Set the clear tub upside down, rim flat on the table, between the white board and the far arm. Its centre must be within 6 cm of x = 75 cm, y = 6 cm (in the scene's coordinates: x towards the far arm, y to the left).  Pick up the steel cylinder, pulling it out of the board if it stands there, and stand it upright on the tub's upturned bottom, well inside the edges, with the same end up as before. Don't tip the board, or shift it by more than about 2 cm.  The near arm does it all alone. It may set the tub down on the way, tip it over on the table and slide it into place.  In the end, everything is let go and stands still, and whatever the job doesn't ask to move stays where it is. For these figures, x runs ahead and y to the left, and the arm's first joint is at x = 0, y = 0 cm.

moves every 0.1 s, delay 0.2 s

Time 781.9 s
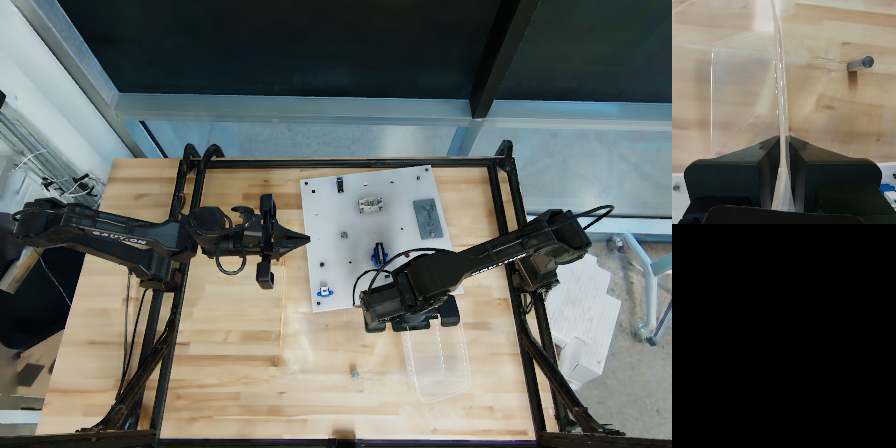C565 R535718295496599484401495490004

R463477502512493515497
R464480502512494515497
R465481502511495515497
R478489502507497509497
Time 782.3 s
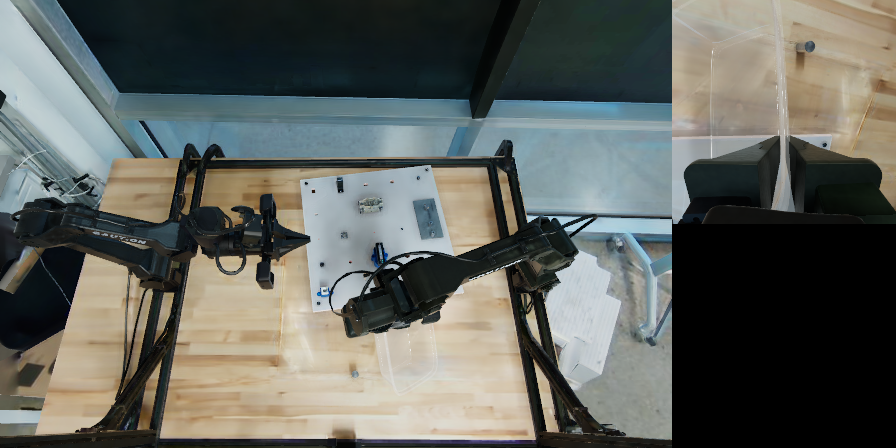C565 R520709296477597499405477478004

R476489502508497509497
R470487502510496512497
R478490502508497509497
R478492502508497509497
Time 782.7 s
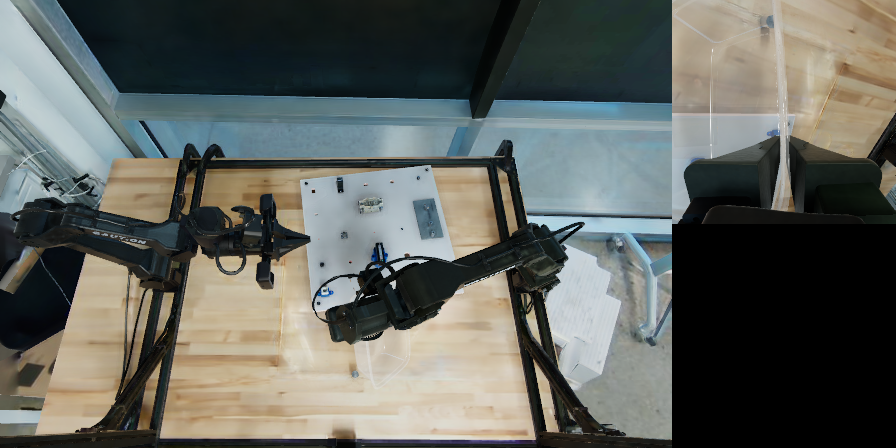C565 R509704296463592509411467469004

R470490502510496512497
R463488502513496515497
R464490501513496515497
R465493502513496515497
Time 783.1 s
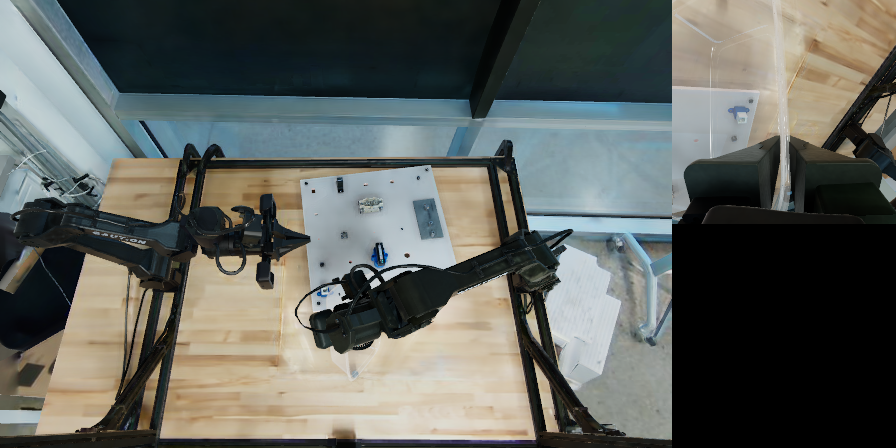C565 R497700297448583518419458459004

R466494502513496515497
R467496502514496514497
R467498501514497514497
R467500501514497514497
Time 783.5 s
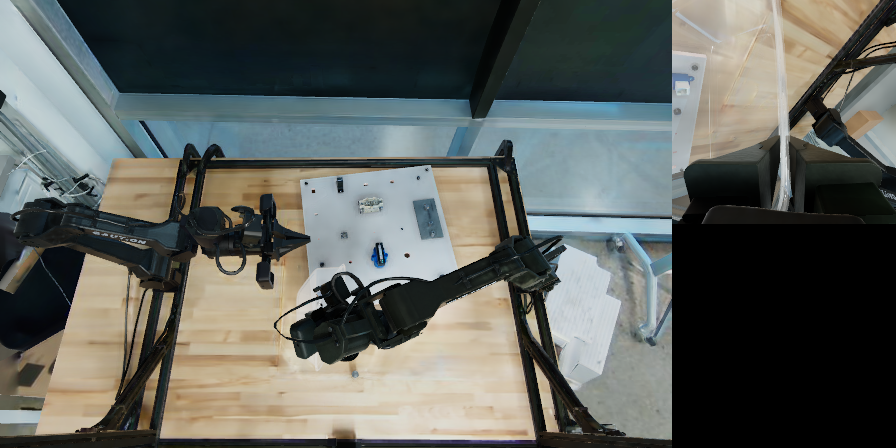C565 R483697297431567527432451446004

R468502501514497514497
R470504500514497514497
R470505500514497514497
R470507499514497514497
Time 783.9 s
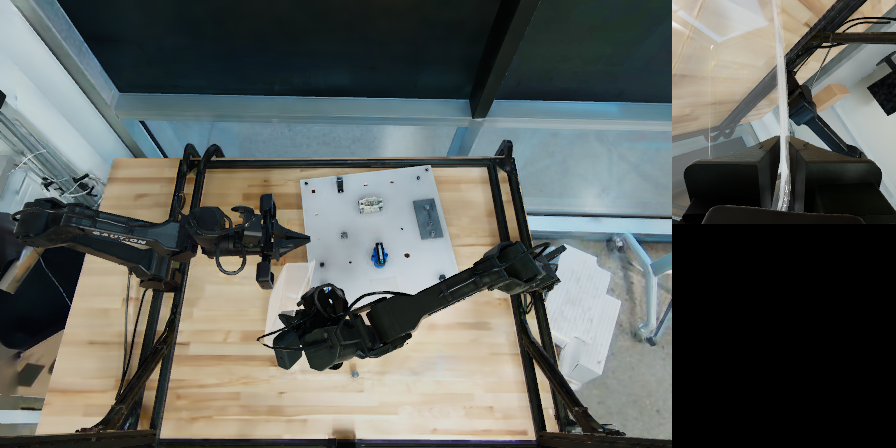C565 R470698297418546534445451433004

R471509499514498514497
R472512499515498514497
R473514499515498513497
R474516498514497513497
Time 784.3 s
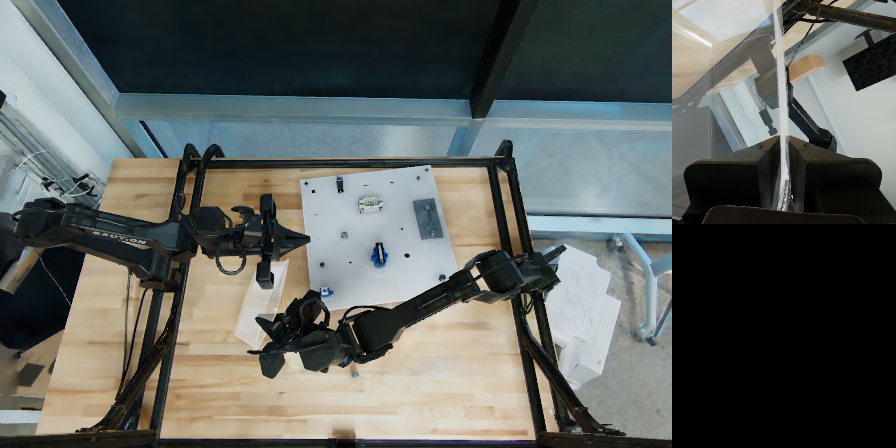C565 R458701296409522537457456421004

R477516497512497511497
R483511498509498509497
R487510498506498506497
R489508498504497505497
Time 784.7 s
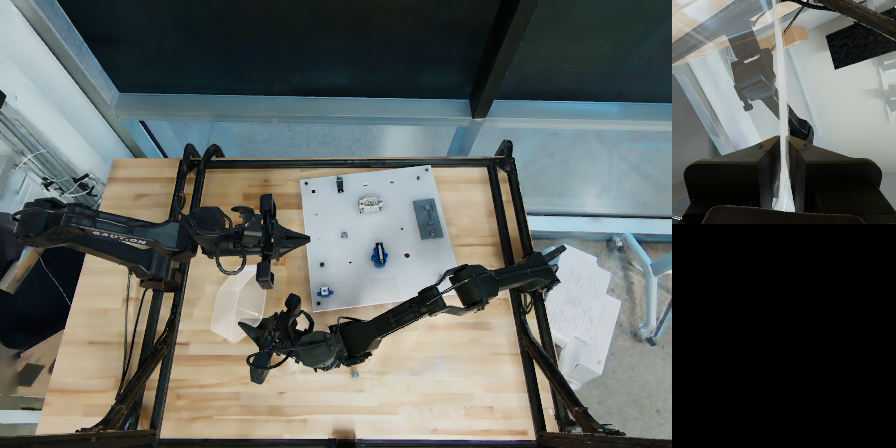C565 R449708296406500535467465412004

R490508499503497503497
R492507500503498503497
R493505498502498503497
R494505498
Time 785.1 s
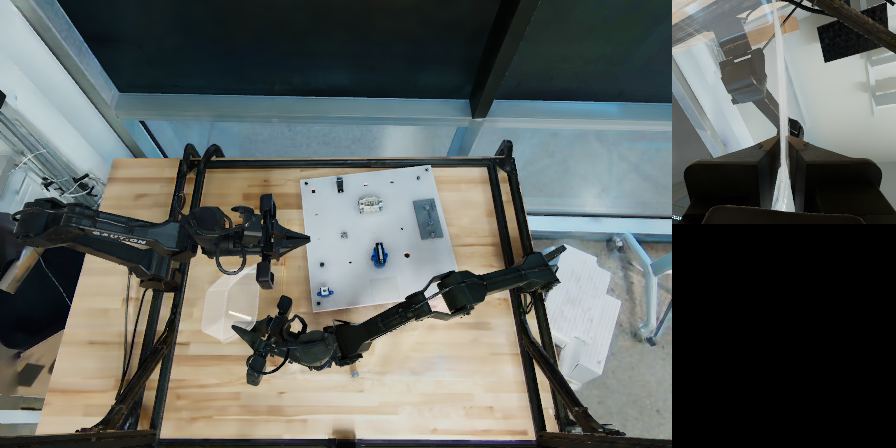C565 R445712295405493531473468409004

R495504498501499501497
R496504500502499502497
R496504501
R496503500501499502497
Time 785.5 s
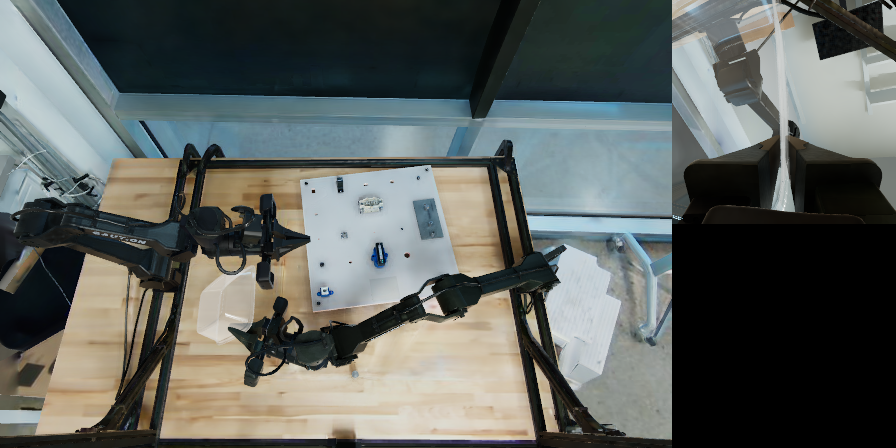C565 R443713294405490529475469408004

R497500499
hold
hold
hold
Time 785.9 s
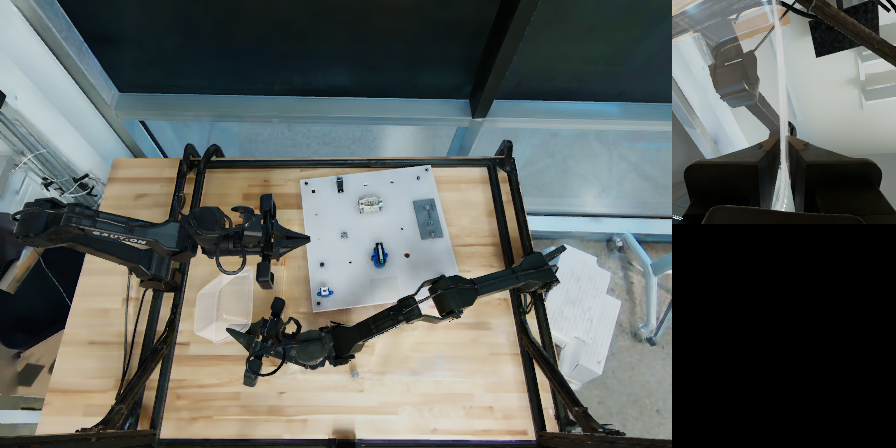C565 R441715294405487528477470407004

hold
R502505501
R504510500
R504514500
R504513500
R506512501500500495514
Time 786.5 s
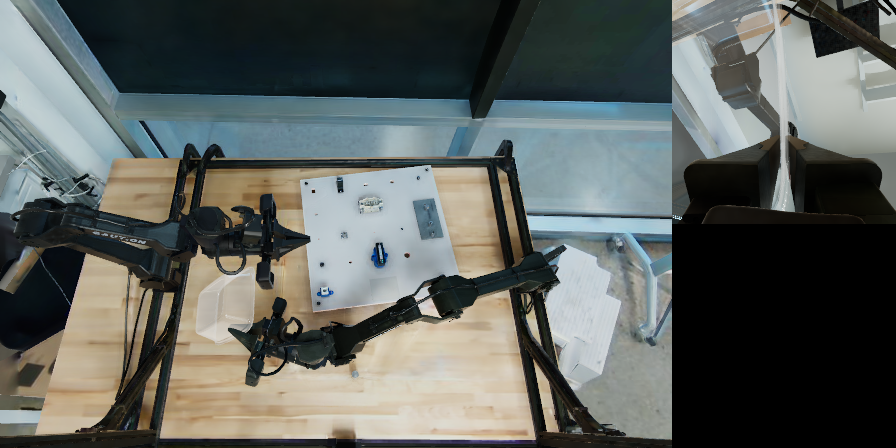C565 R442717294405487528477470407004

R508512500500500490506
R511516500501500485516
R514516501501499483511
R516517501500499481523
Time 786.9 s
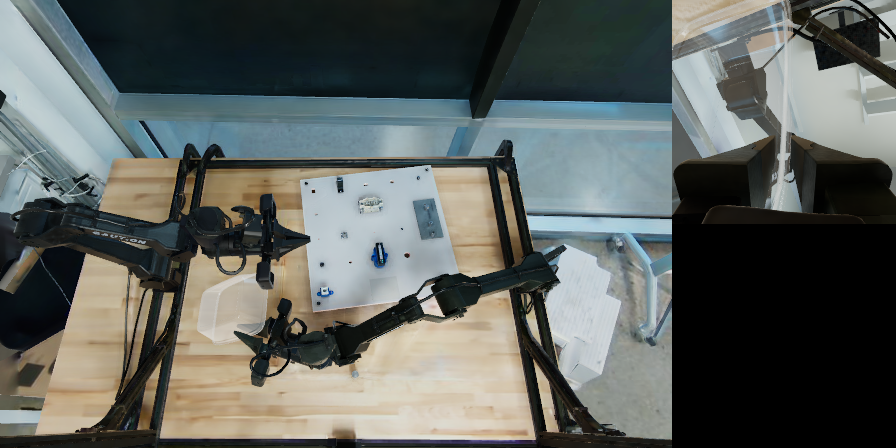C565 R445722294404498528474473407013

R516519500500499481516
R517520501500499481519
R519522501501499481511
R521524502502498481510
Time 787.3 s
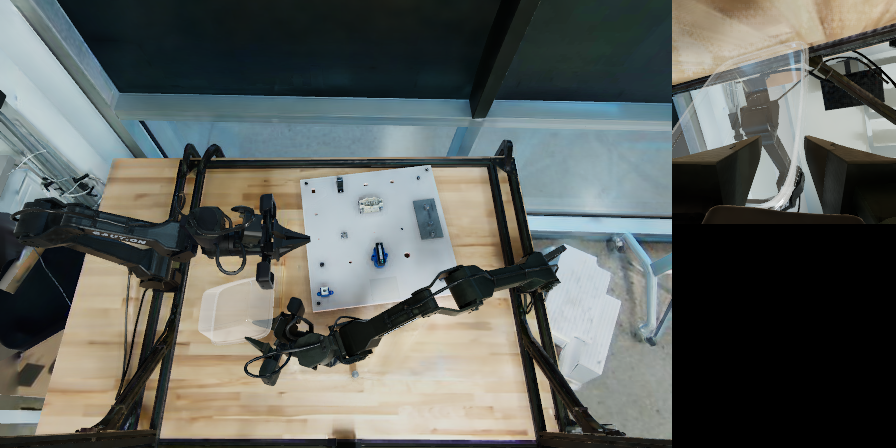C565 R451728295406520527469480407037

R522526502502497481505
R522527501501496480506
R522527502501496481500
R521524502501497481500
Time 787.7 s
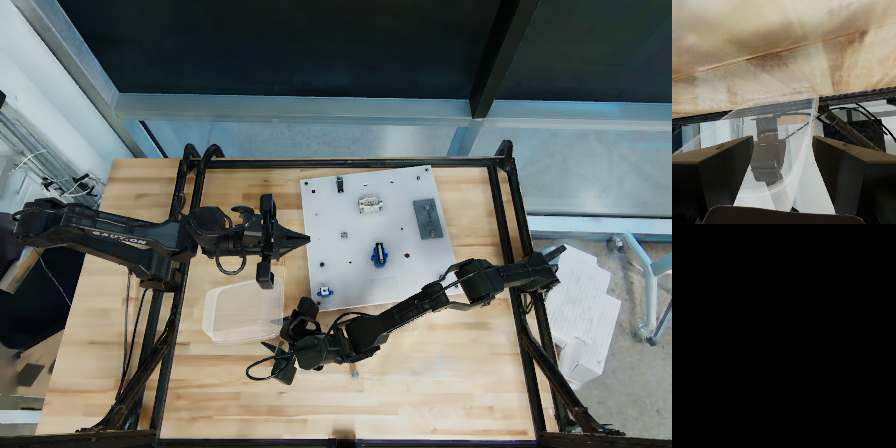C565 R459738295414544525468491406049

R521523502500497482500
R524511502500497487500
R528502502500498492500
R533490494502499503500
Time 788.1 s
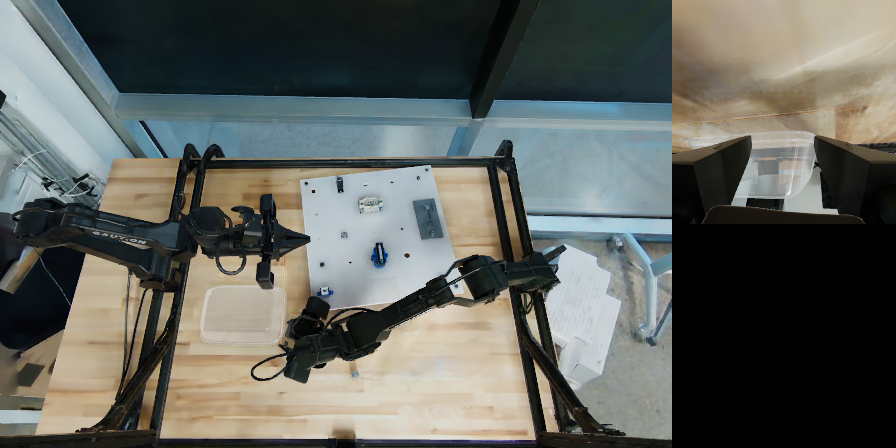C565 R468747296426564521471499404052

R535479483503498512500
R534482478503498514495
R530485479502497512495
R529490481502498510500
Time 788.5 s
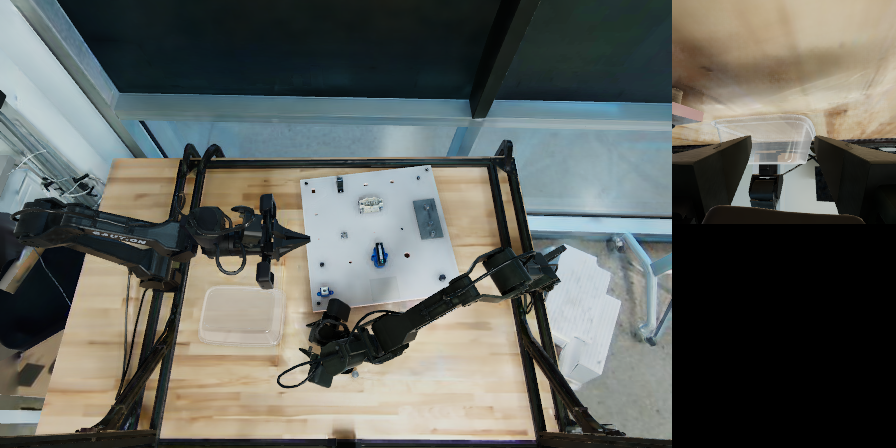C565 R482740290420556520475499403051

R518494488502499506500
R518495487502499506500
R523494486502499508500
R526494483502498509500
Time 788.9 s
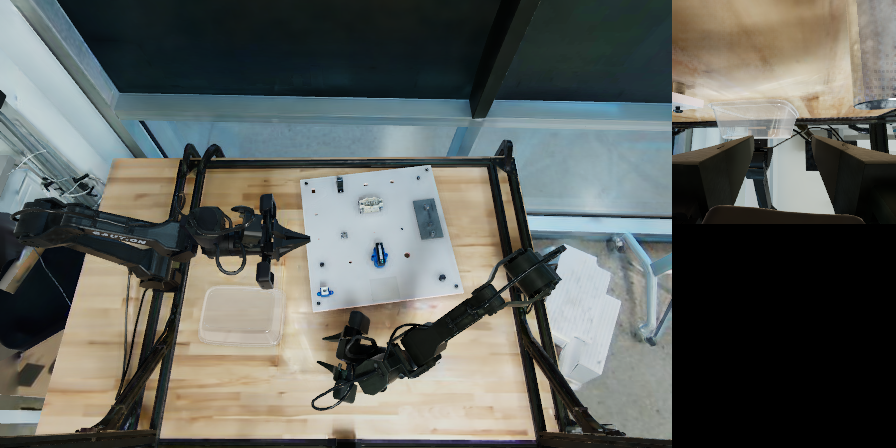C565 R490737285414548520477499403048

R519495488501498506500
R515498492501499505500
R514500491501499506500
R513501492501499506500
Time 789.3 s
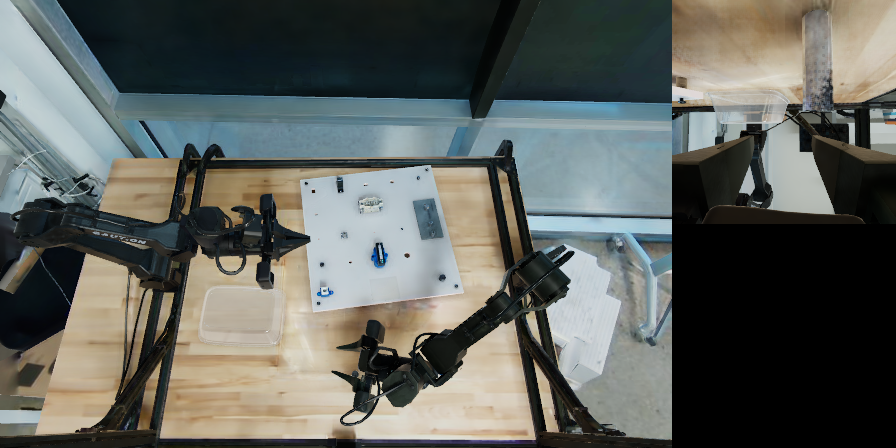C565 R499734279409538518480499402048

R510501494502499504500
R507500496501500503500
R506501497
R506501496501500502500
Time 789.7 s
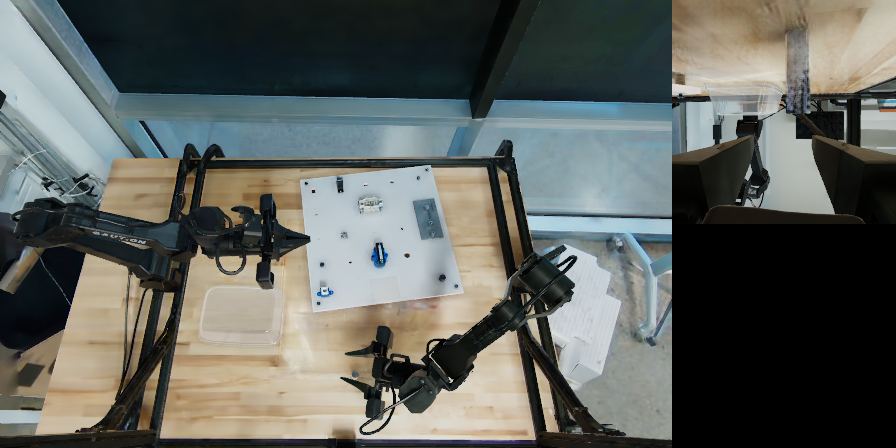C565 R503734276407531518481499402048

R506501496
R506501497501499502500
R506501497501499502500
R503501499
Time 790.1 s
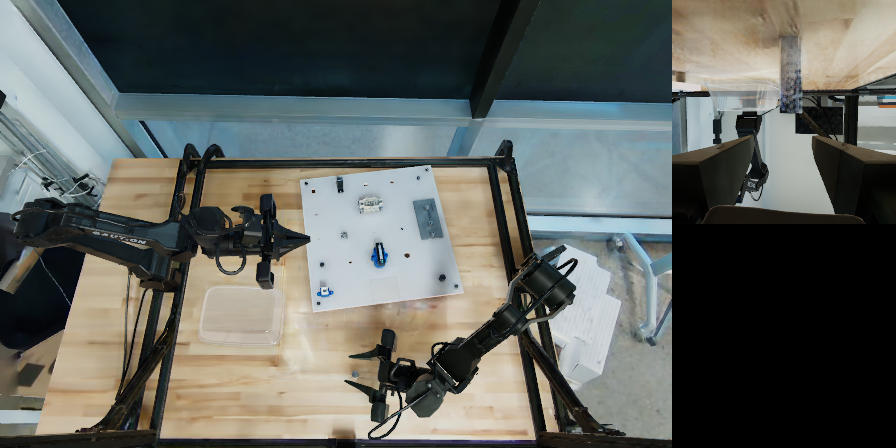C565 R505734274406528518482500402048

hold
hold
hold
hold
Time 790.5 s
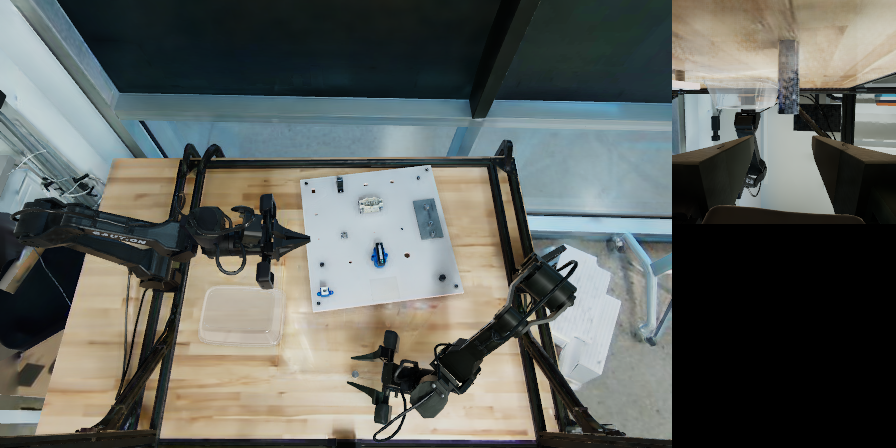C565 R506734274405527517482500402048

hold
R501510499
R502520498
R501524498
R501522499
R500512499499500501460
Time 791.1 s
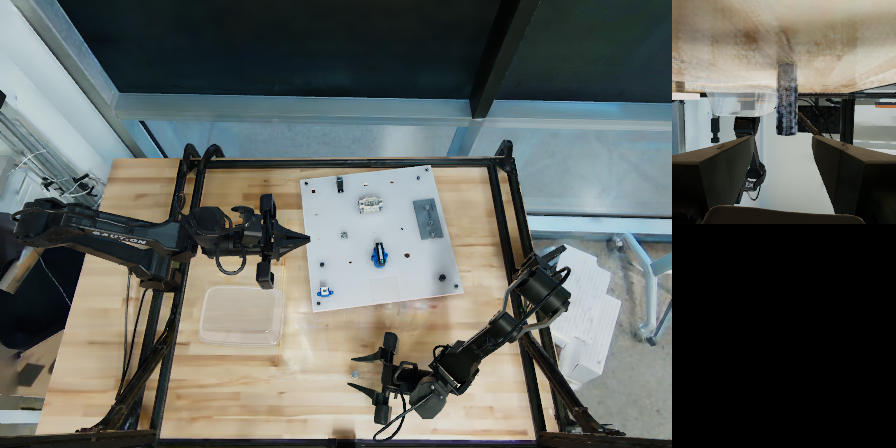C565 R507739273405527517482501402048

R500503499499500501460
R499500500500501500466
R500500501500501500485
R499499501500500500485
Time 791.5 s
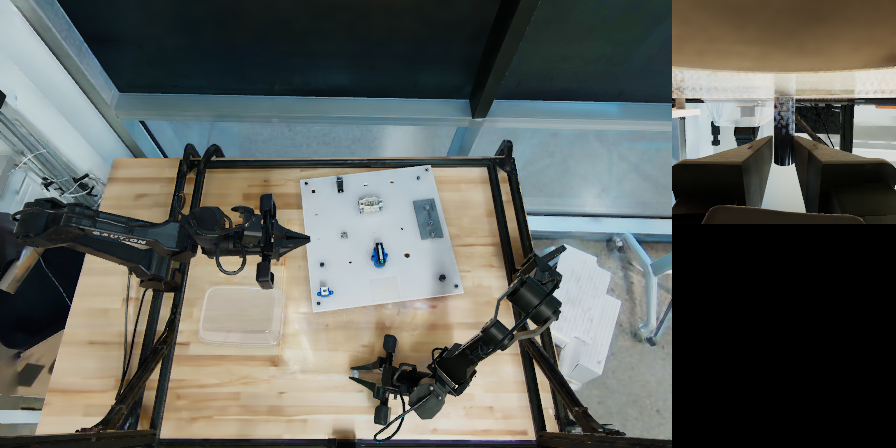C565 R507743273405526517482500402016

R500500501500500500485
R500489500
R501478500
R495462504
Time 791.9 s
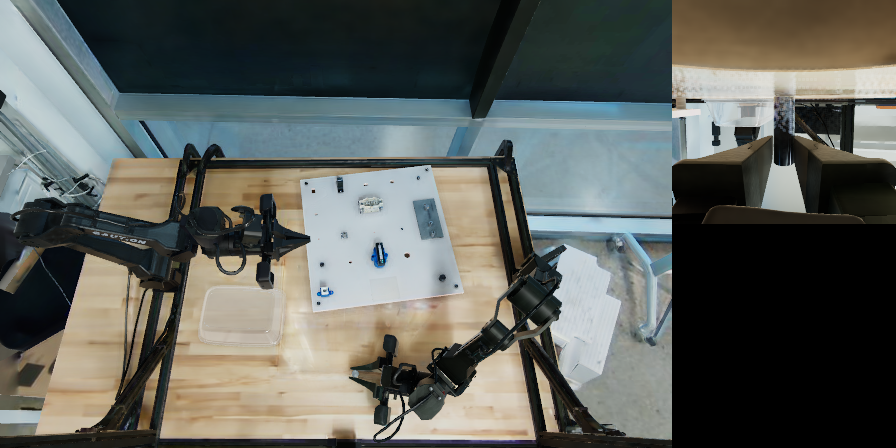C565 R507743273405526517482500402016

R489453507
R491468506
R497489501
hold
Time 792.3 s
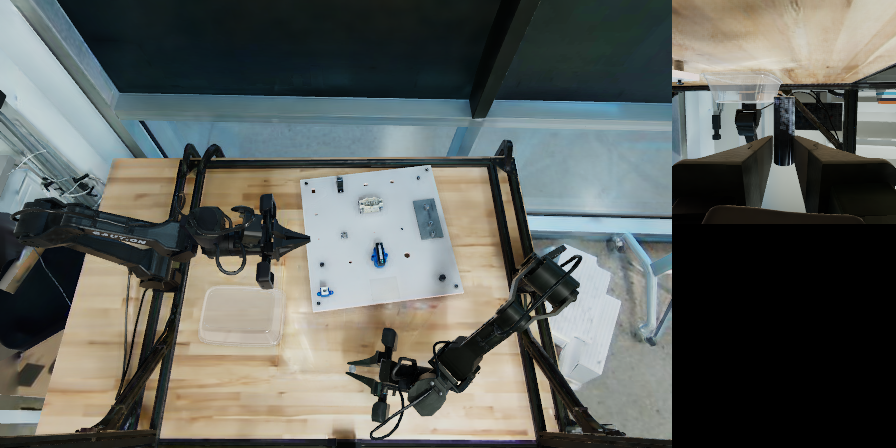C565 R504729275405527518482500402016

hold
hold
hold
R485498506
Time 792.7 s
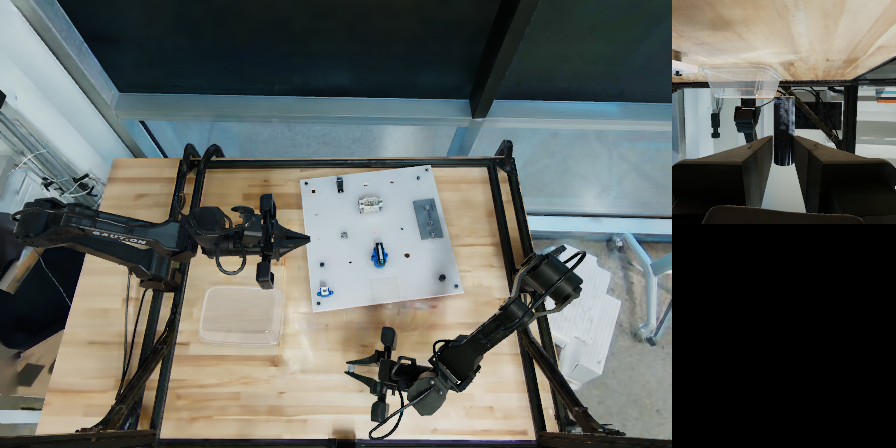C565 R504728275405527517482500402016

R472496511500500502490
R473495512
R474498510
R469499510500499502490
R466499513
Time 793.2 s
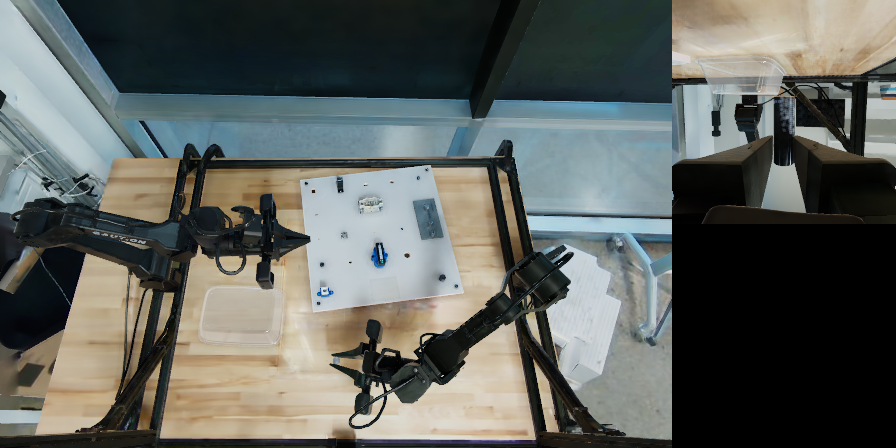C565 R495727279405525518481500402016

R468494513500499502490
R469488512500499503490
R469486512
R470485513
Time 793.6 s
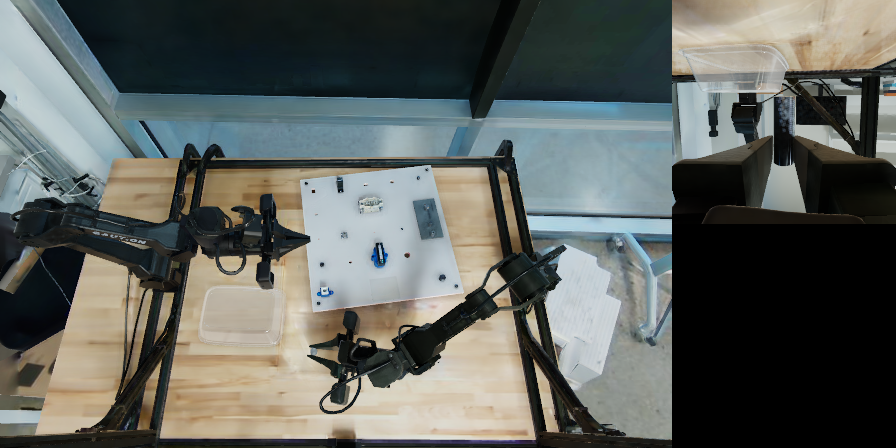C565 R482726284404523517483498402016

R470484514501499501490
R471484513
R470488515501498501490
R469491517
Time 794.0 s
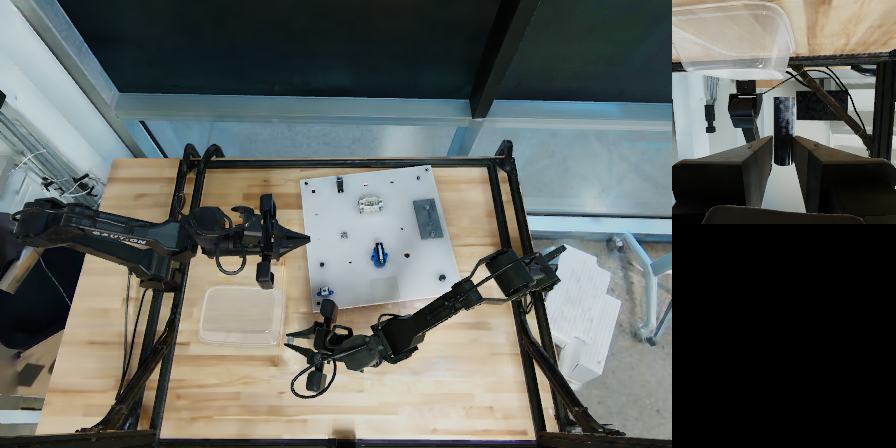C565 R469720290403521516484499401016

R471494517
R471499518501498499490
R472506517501497499490
R474509516501497499490
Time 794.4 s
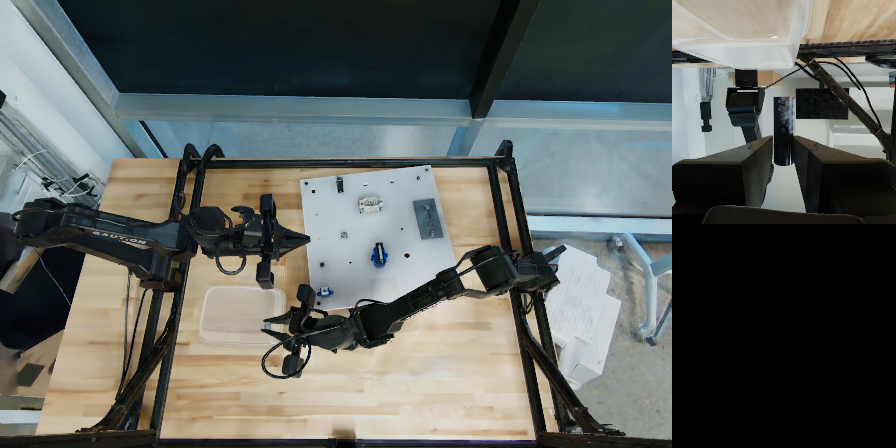C565 R457718297403521514485499401016

R484506511
R487504507500498499490
R487507506500498498490
R487507506500498498490
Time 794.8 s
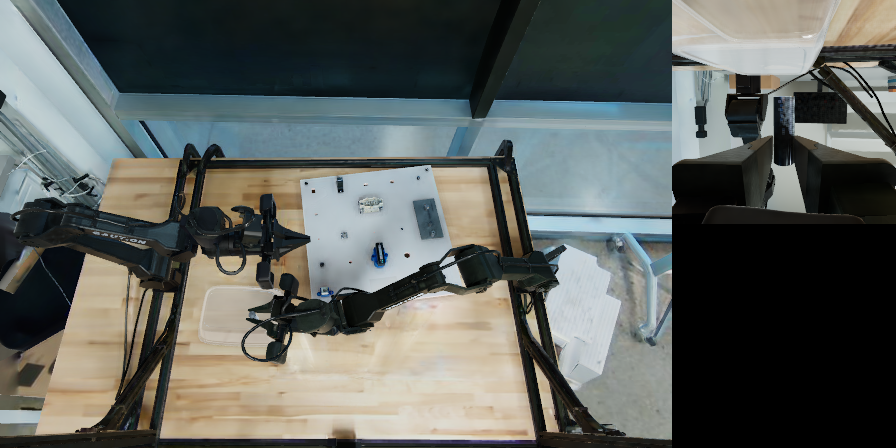C565 R449721302403522512488499401016

R490507505500498498490
R492503503
R493502502
R494502503501499499490
